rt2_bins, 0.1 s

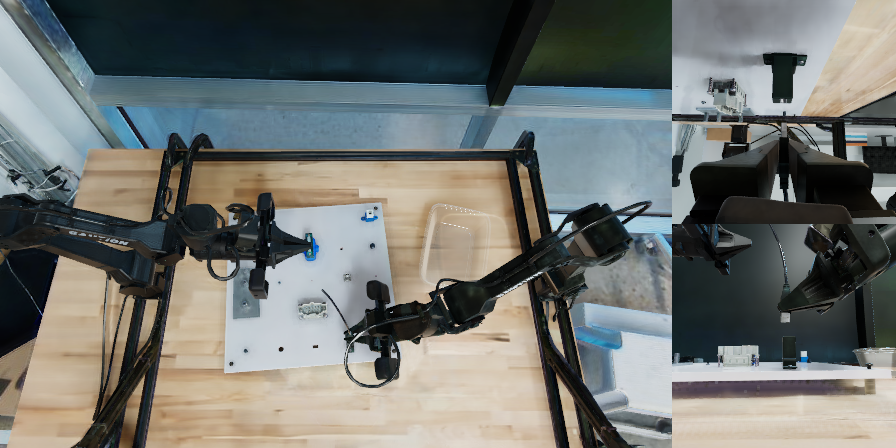R 460 120 112, 86 5 -51, -6 100 -1, 7. Camera 486 304 1036, 0 -42 -91, -100 1 0

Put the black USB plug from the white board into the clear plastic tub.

0 126 126 131 124 134 137 255
